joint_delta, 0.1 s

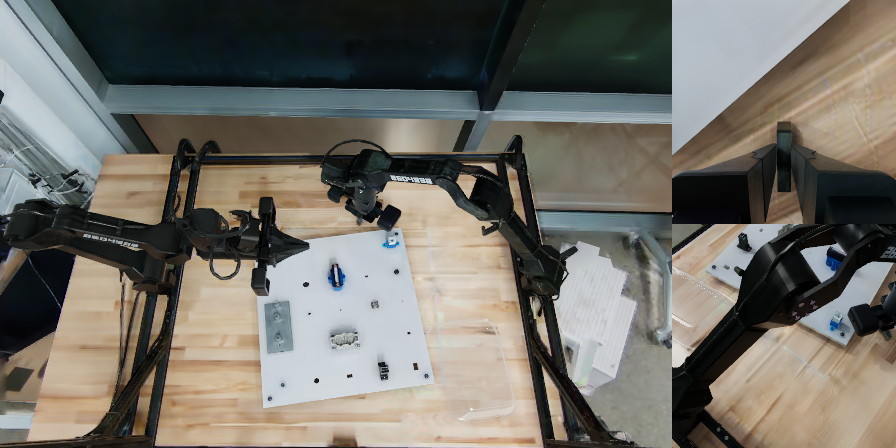R joints -24 136 109 -63 0 97, 418 -184 14, 0 1 -100, 85 -52 0, 10. Camera 465 308 1047, 2 -41 -91, -100 -1 -2

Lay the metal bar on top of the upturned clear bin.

R512457513442500525491
